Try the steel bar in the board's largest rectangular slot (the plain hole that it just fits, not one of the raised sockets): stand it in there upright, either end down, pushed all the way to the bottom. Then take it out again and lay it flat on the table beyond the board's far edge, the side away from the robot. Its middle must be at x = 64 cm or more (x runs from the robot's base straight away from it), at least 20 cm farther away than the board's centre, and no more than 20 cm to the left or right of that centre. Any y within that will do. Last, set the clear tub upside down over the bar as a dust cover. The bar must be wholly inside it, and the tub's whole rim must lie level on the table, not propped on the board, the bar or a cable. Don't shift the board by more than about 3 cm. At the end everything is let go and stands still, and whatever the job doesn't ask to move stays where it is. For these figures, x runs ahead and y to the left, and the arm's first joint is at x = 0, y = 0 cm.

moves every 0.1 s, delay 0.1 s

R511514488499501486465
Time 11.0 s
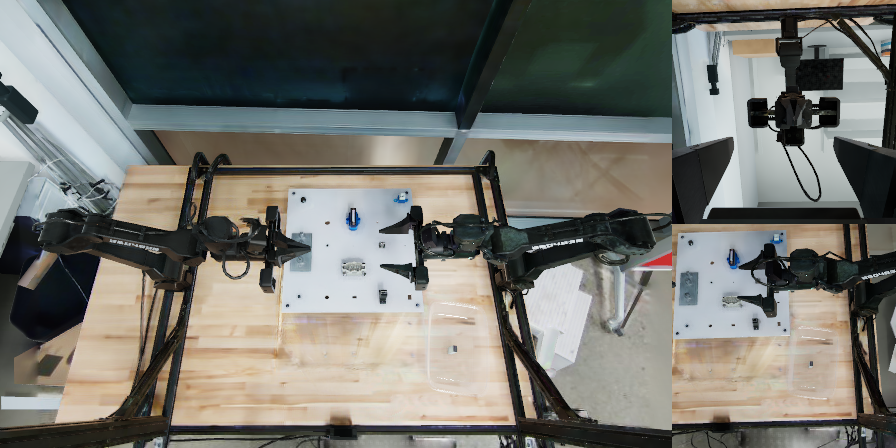C565 R522695328401513501498497400080

R523527477499501473465
R530535472499501465477
R530533473498502466495
R530533472498502466500
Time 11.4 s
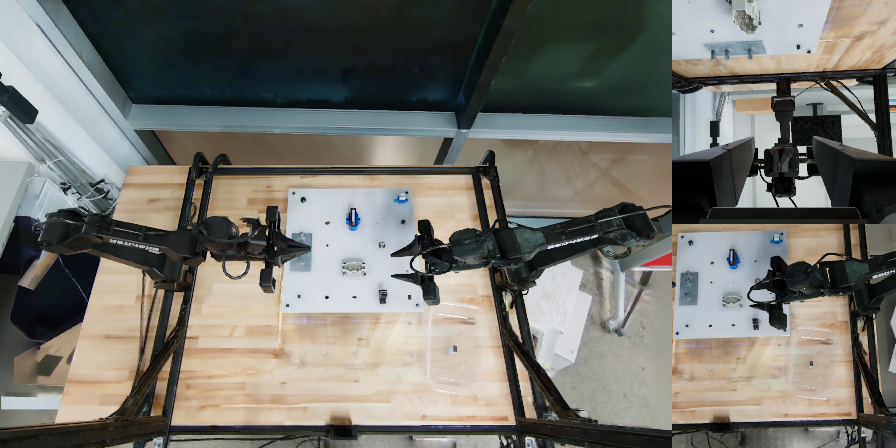C565 R534708316418557502495495400046

R530534472499502466500
R530534472499501465500
R531534471498501465500
R530532472498502466500
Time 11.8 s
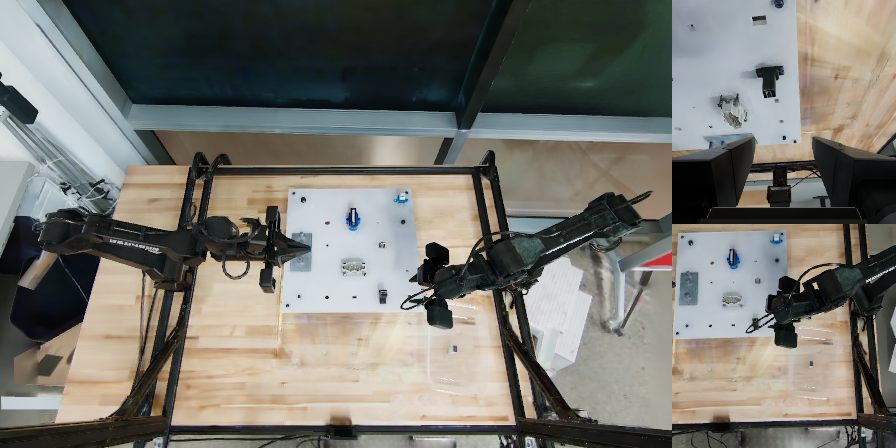C565 R545719306448585501491496401045

R531532471498501466500
R531532471498501466500
R531532471499501466500
R519519483499501479500
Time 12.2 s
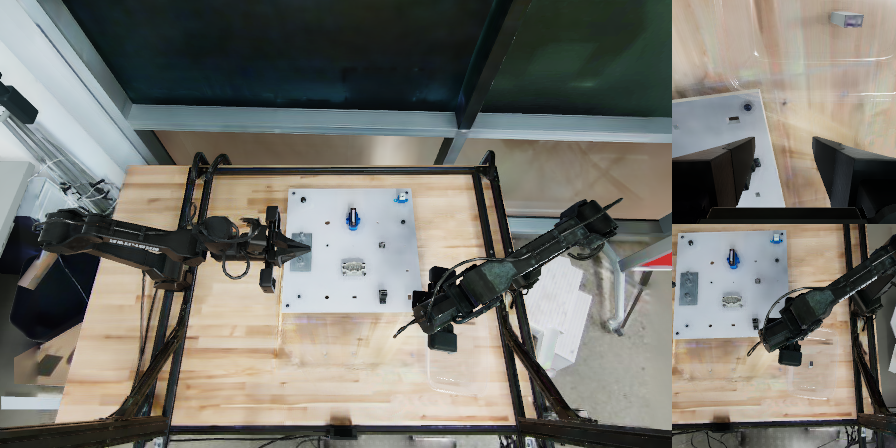C565 R557732294493600499486498401045

R506506494500500493500
R500500501
hold
hold
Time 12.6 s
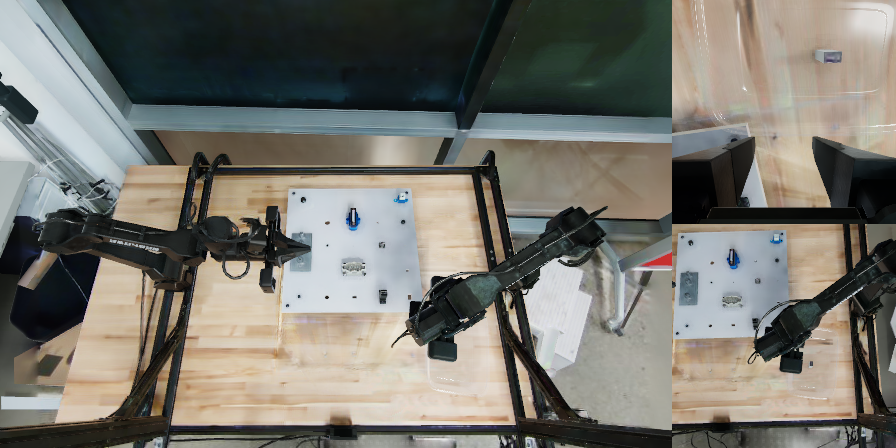C565 R559733292499600499486499401045

hold
R511506491
R521510480
R522512479499499500500
R520512481
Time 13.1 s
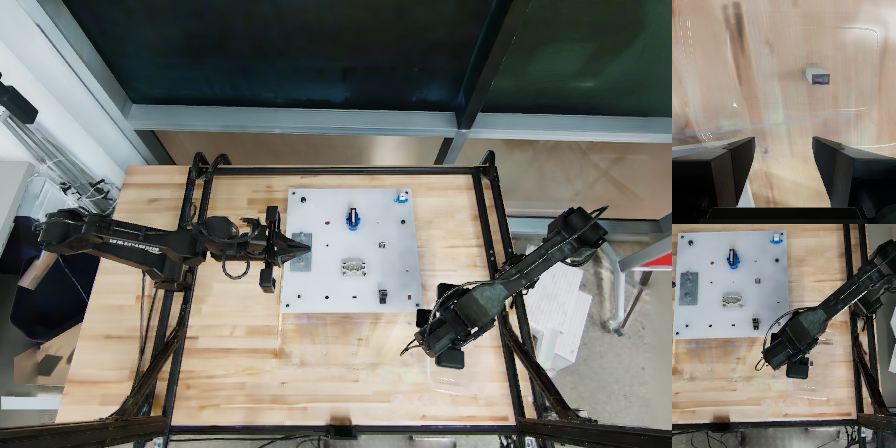C565 R565737286499600499487499401045

R519512482
R518511483500499499500
R510507491
R506509495
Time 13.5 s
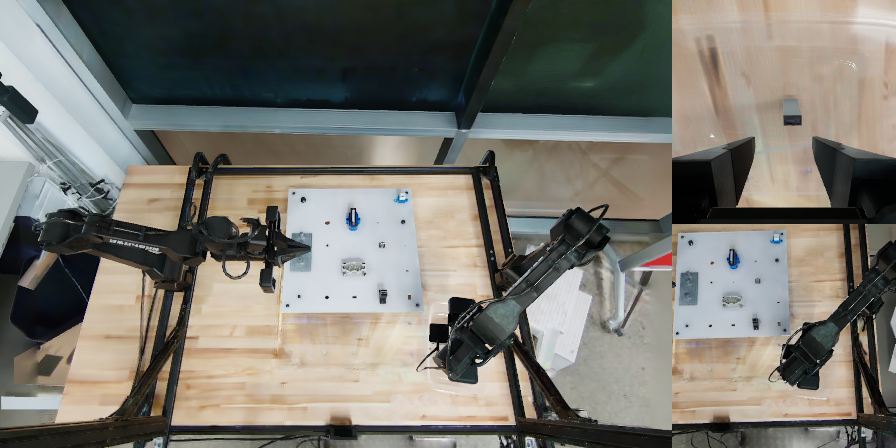C565 R571740281499600499488499401045

R505512495
R505512495
R504509496
R502508499
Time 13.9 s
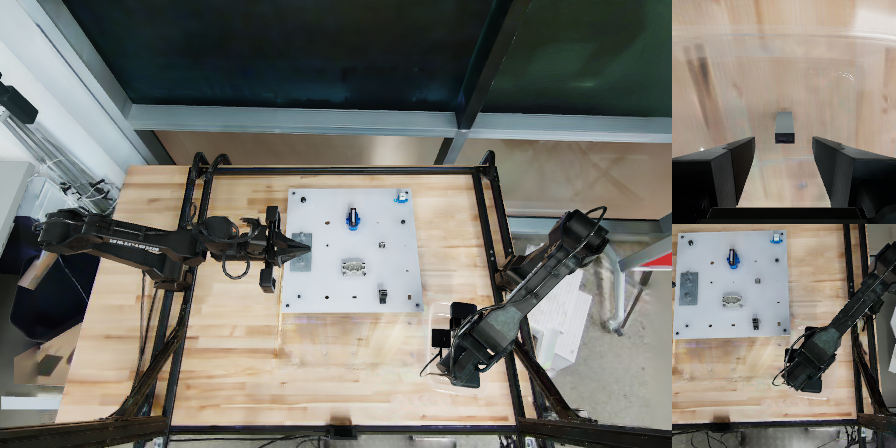C565 R572744279499600499488499401045

R500507500
R500507500
R500506499
R501506500
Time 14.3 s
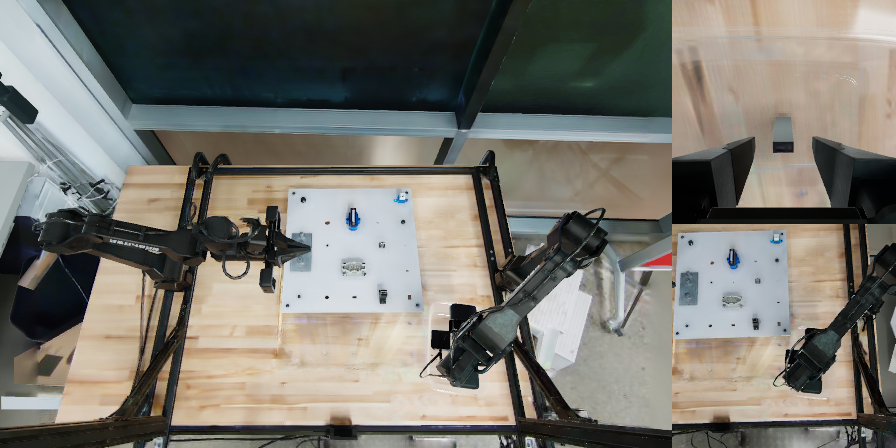C565 R572746279499600499487499401045

R501506501
R500504501
hold
hold
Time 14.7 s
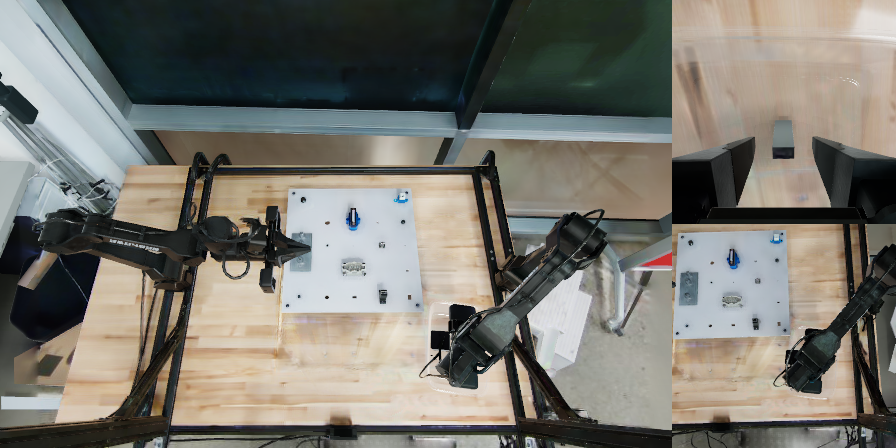C565 R572748279499600499488499401045

hold
R500500500500500500460
R500500500500500500460
R501500501500500500468
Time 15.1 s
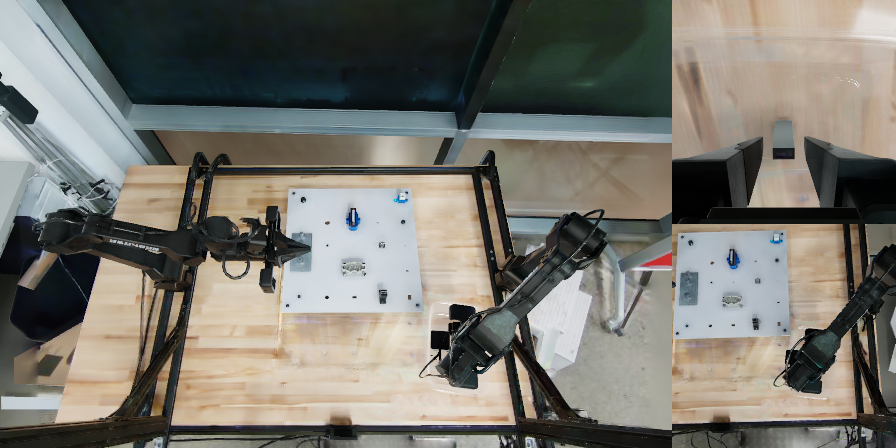C565 R572748279499600499488499401016

R500500500500500500485
R500500499500500500485
R500500500500500500486
R500500500
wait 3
R499484501
R499468502
R494456510502499499490
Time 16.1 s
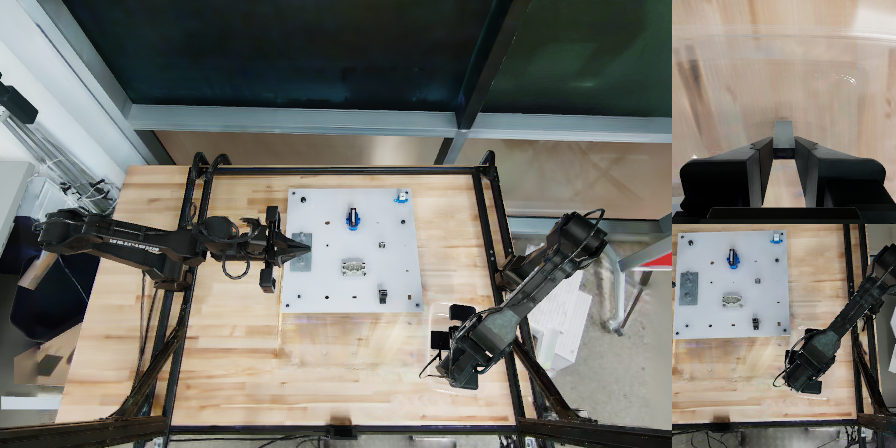C565 R572742279499600499487499401016

R490454517503498497490
R484467524504496495490
R481484528505495494490
R480493528505496495490
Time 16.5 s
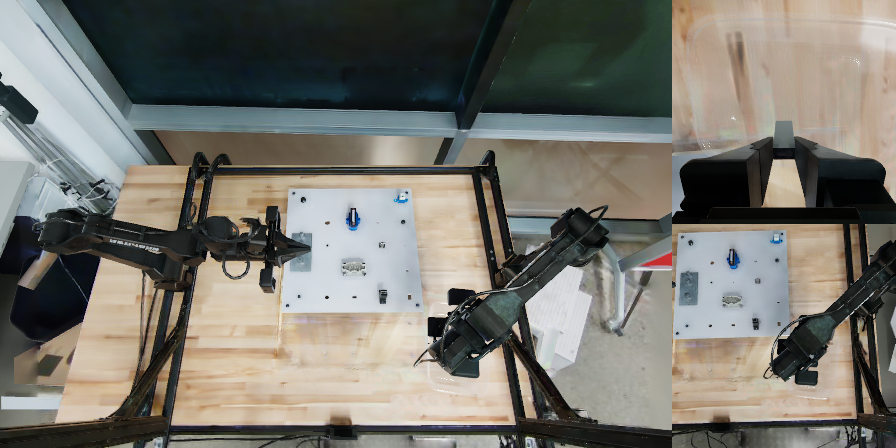C565 R565729289507600504493505400016

R480496528505496495490
R479498529506496494490
R478500530506496494490
R486499520504497496490
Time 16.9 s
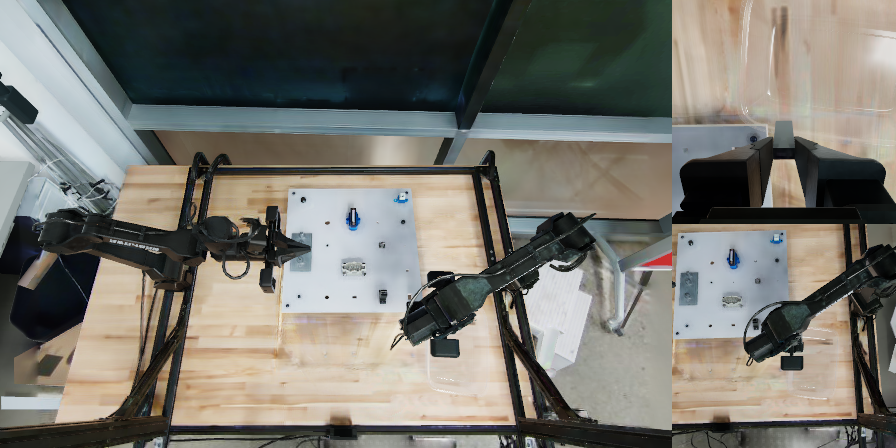C565 R558728299513599510498510401016

R486501520504497496490
R482502524504497495490
R480503527504496495490
R489501515503498497490
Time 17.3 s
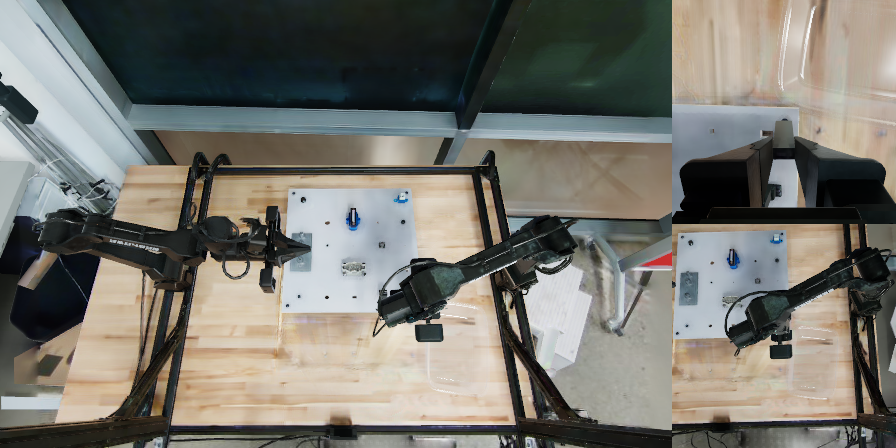C565 R551729308519597515503515401016

R494507508
R494513507
R494514508
R496509505
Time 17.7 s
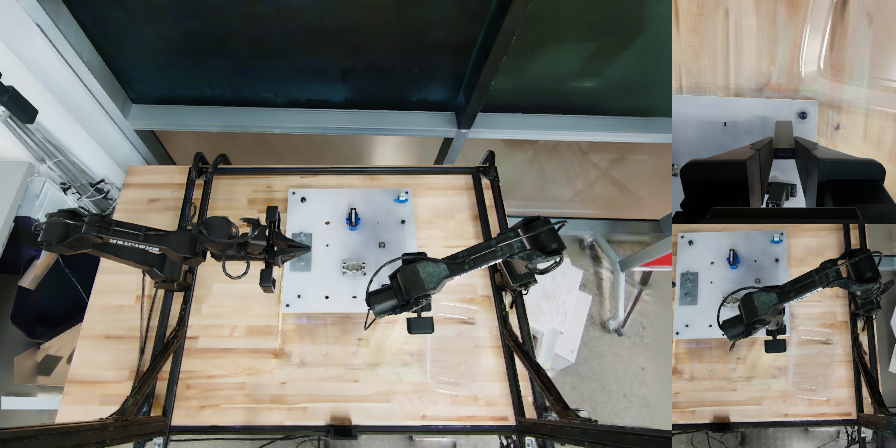C565 R549733311520597516503516401016

R498507503
R498508503
R498508504
R497506503
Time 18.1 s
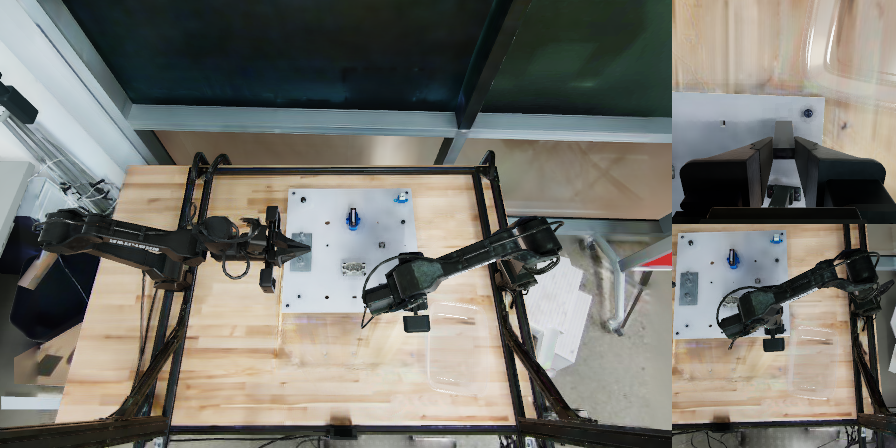C565 R548736312520597516503516401016

R498505502
R499505502
R499505502
R499505502
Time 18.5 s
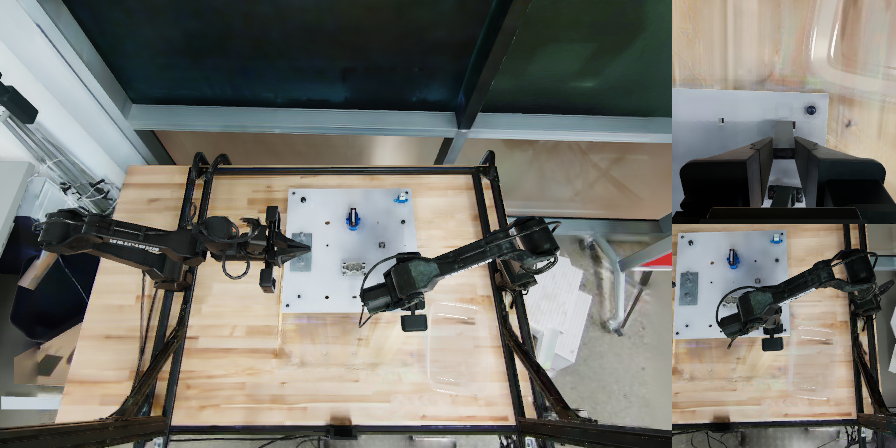C565 R547738313520597516503516401016

R499503502
R500502501
hold
hold
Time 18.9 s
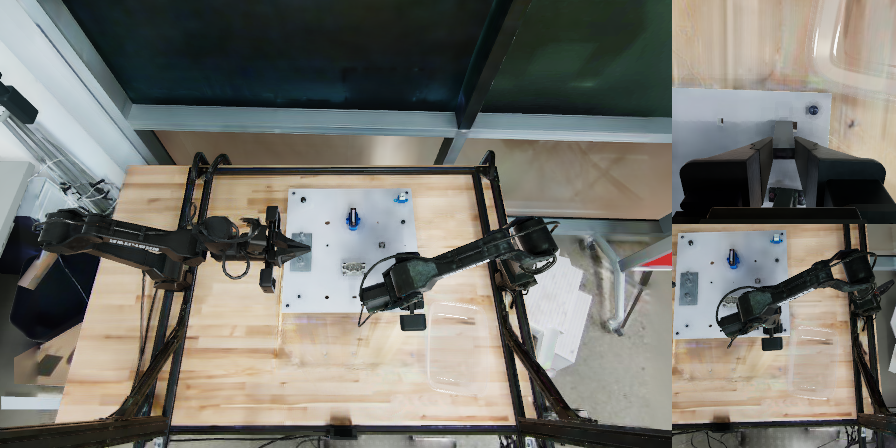C565 R547739313520597516503516401016

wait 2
R500503500
R500507500500499500490
R499507500
R498506498
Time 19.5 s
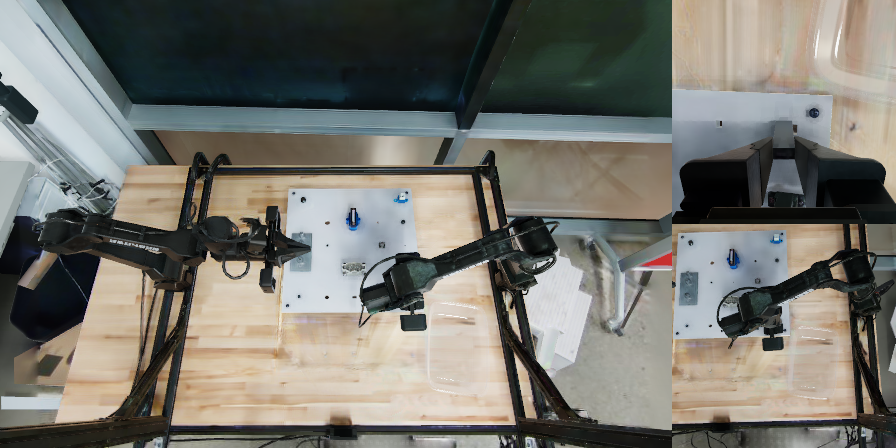C565 R547741313520597516504516401016

R497504497
R497502495
R497502496
R497502495498500501490
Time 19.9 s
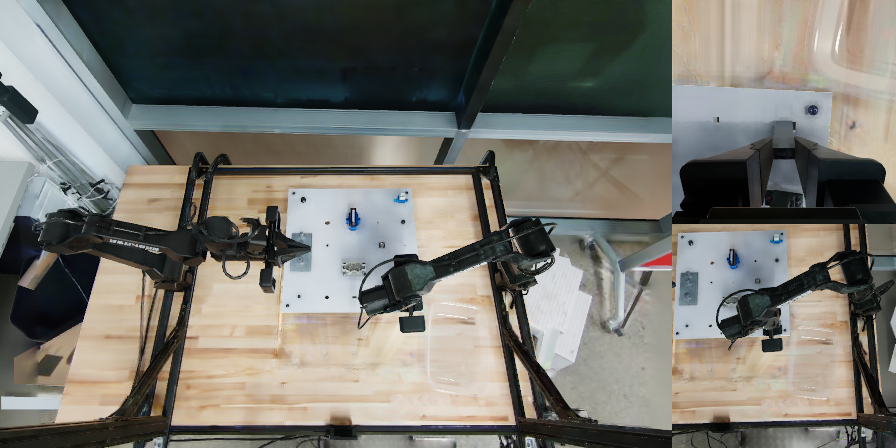C565 R546741312520596517504516401016

R499502498495500505490
R501502501493501508490
R502502501492501509490
R502502502492500509490
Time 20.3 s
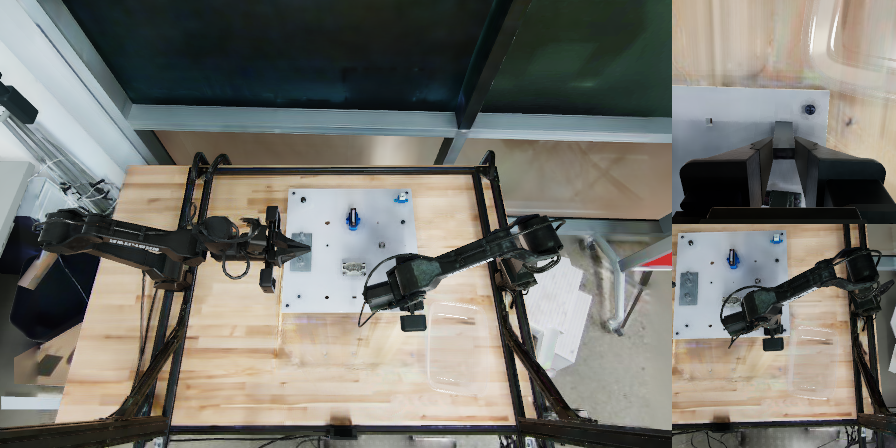C565 R547742313512599510502510400016

R502502501491500510490
R502502502491500510490
R502501501495500505490
R500500500
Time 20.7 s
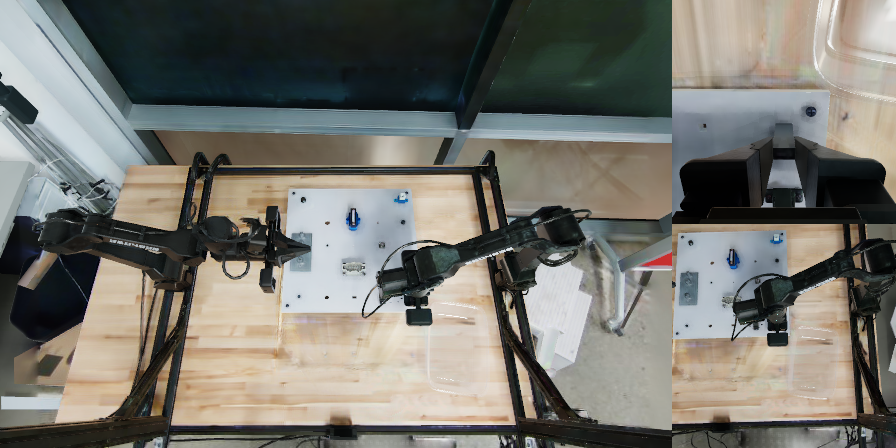C565 R548743313500600499501499400016

hold
hold
hold
R499504500
R500508499
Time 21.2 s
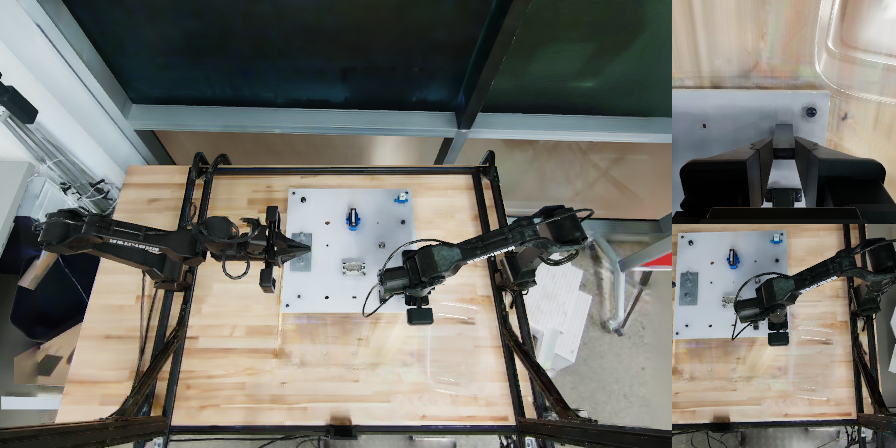C565 R548744313500600499501499400016

R500509500
R500506500
R500505500
R500505500
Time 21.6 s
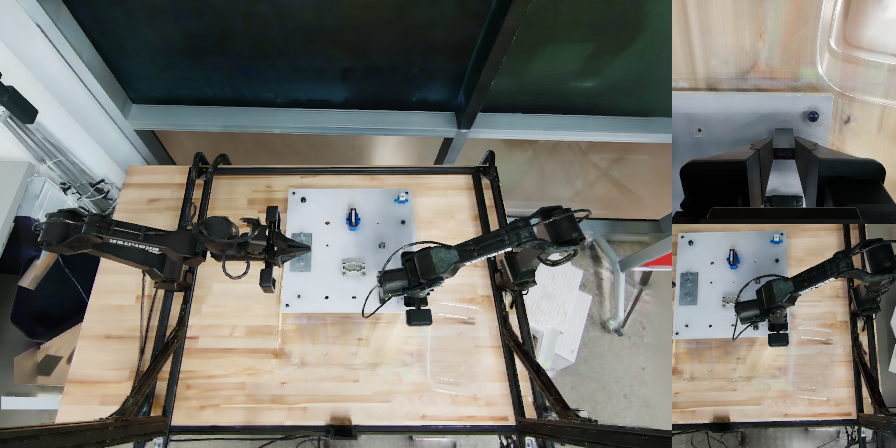C565 R548746313500600499501499400016

R500506500
R501507500
R500507501
R500504501
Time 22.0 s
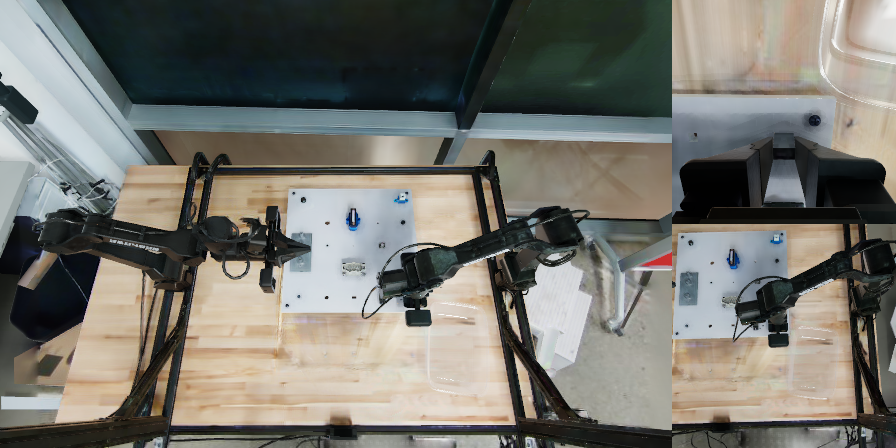C565 R548748313500600499501499400016

hold
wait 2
R501501500500500500514
R501501499500500500511
R500501500500500500509
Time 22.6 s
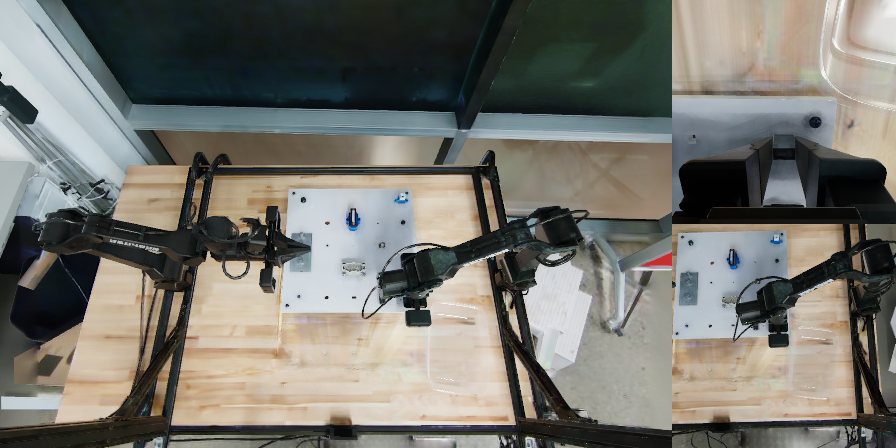C565 R548748313499600499501499400025

hold
hold
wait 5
R501501500500500500475
R500500500500500500475
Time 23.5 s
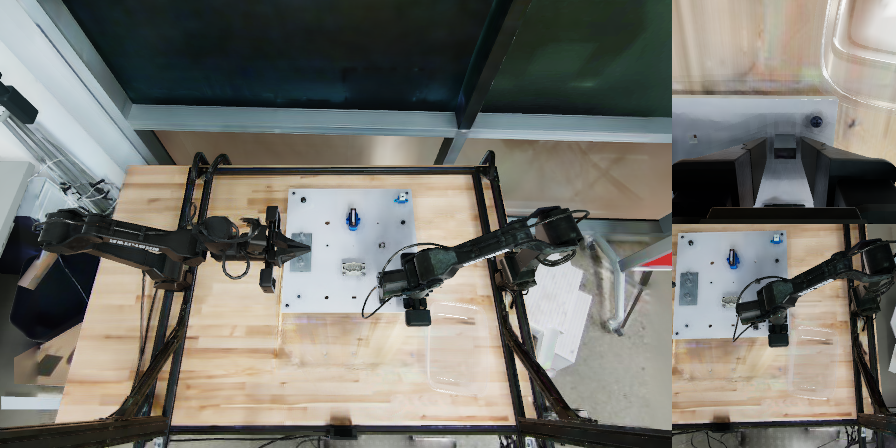C565 R548748313499600498501498400016

R500498500500500500486
R500499501501500500486
R500500500500500500486
hold
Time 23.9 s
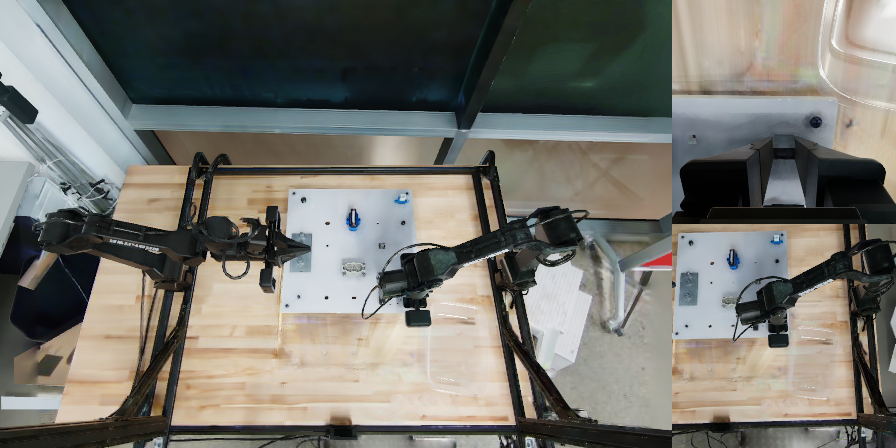C565 R548748313499600499501499400016

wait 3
R501485500
R501470501
R499460500500500502490
R498459500500500504490
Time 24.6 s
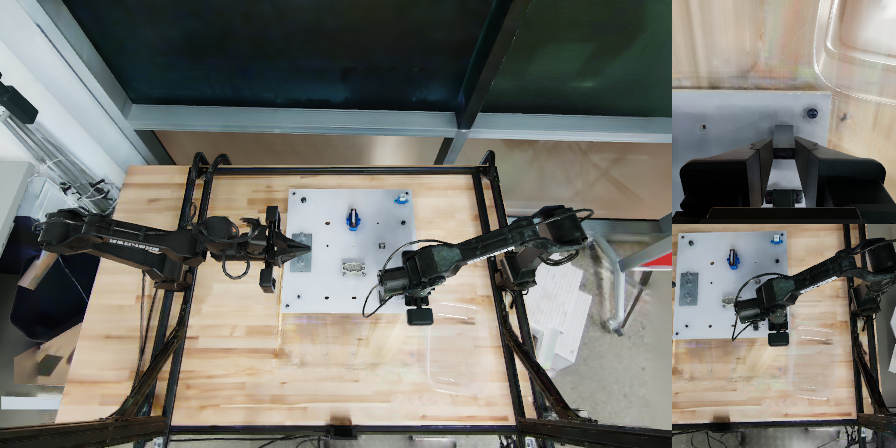C565 R548740313500600499501499400016

R486455499499499513490
R476450498498498521490
R456467497498498525490
R443485496499498526490
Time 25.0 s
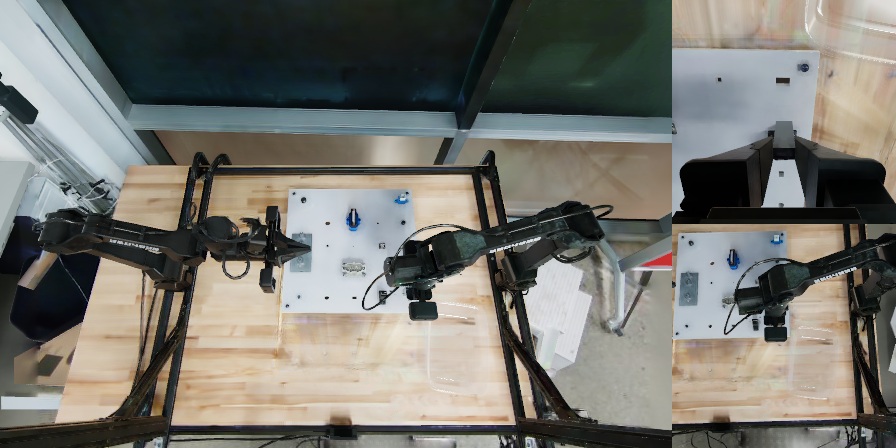C565 R539724312477597497503498400016

R435497495499498526490
R433499495499498526490
R432501496498499525490
R433501496498499525490
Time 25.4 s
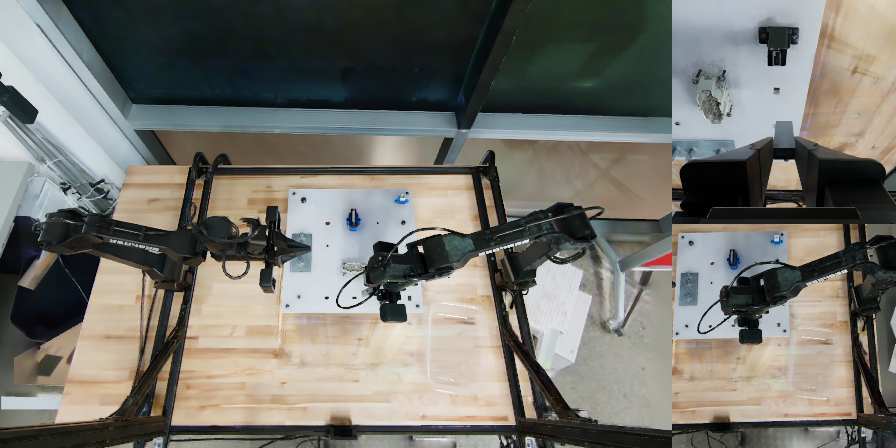C565 R509725311441581495506499400016

R433504497498498525490
R434508497499498524490
R435512498498498523490
R436513499498498523490
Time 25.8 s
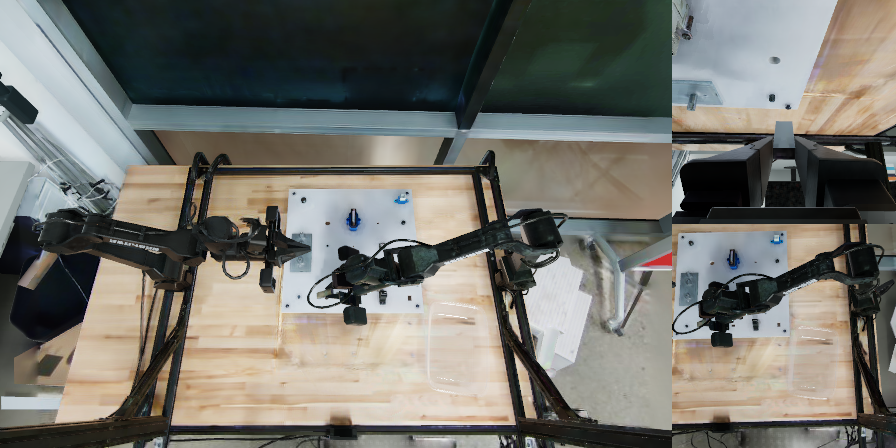C565 R486730311421561493509500400016

R438512498498498520490
R440511497498499517490
R445510496499499511490
R450509495500500505490
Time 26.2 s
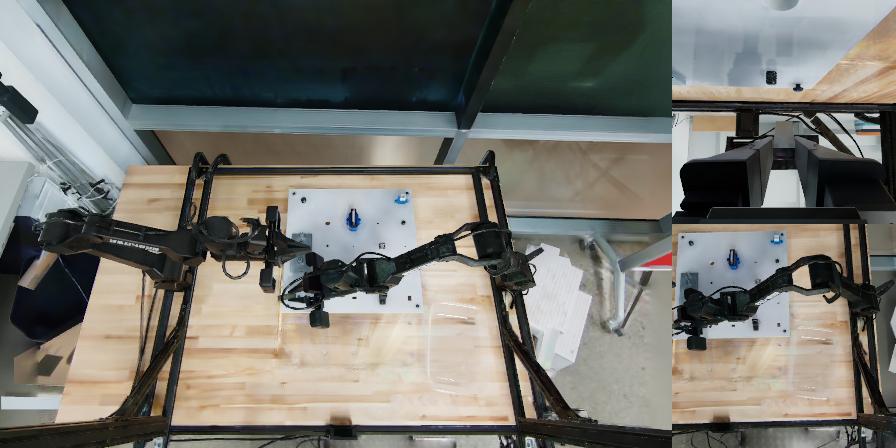C565 R460738310410541490511500401016

R456509495
R460509495
R471512497500500498490
R481513497500500496490
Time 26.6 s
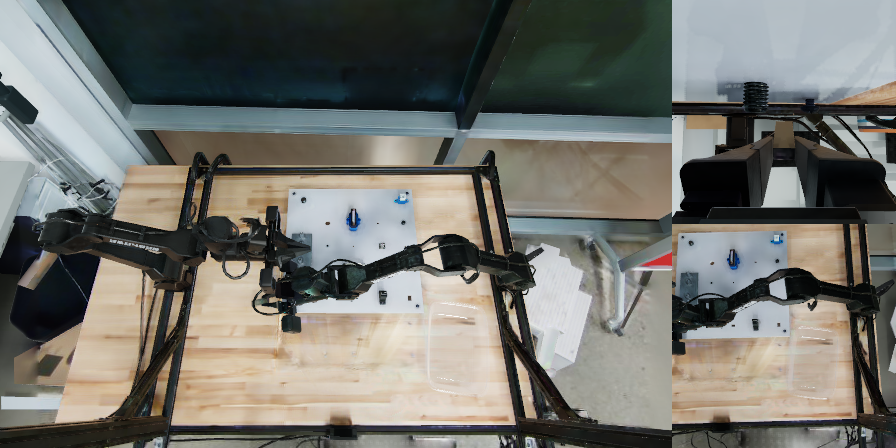C565 R447743309410542490511500401016

R488515499501500494490
R489514499501500493490
R494507500501500496490
R497500500
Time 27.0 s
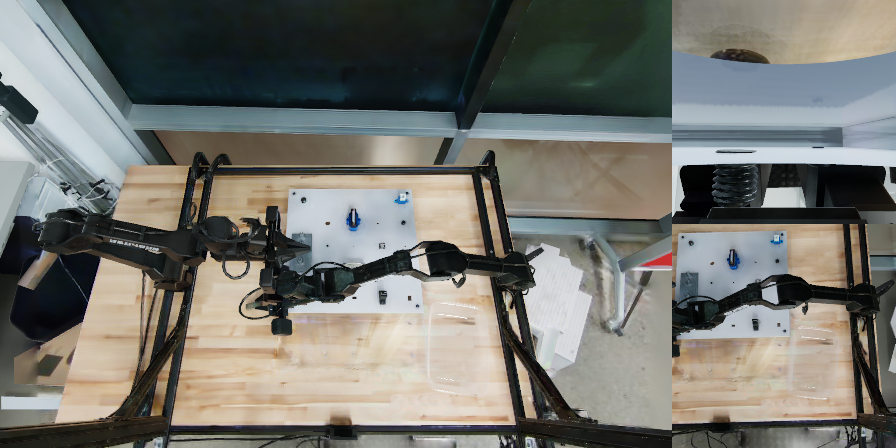C565 R443750308414551491511500401016

hold
R499496500
R500497500
R499497500
R499498500
R499498500
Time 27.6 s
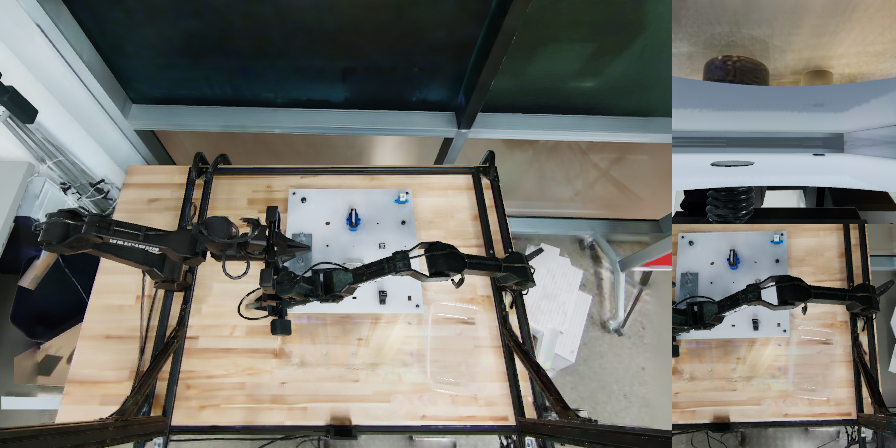C565 R443749308414550491511500401016

hold
hold
R500499500500500500521
R501500500500500500521
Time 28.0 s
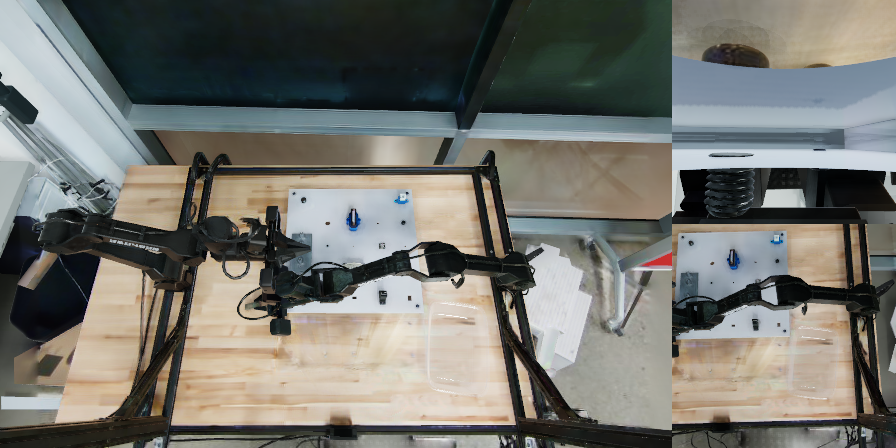C565 R443749308414550491511500401017

R500499500500500500518
hold
hold
hold
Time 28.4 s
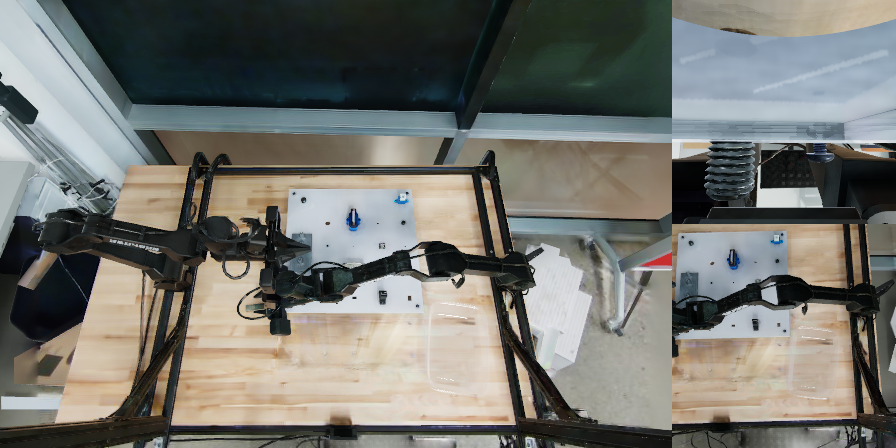C565 R443749308414549491511500401036

hold
hold
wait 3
R508488502499500505500
R515477502499500510500
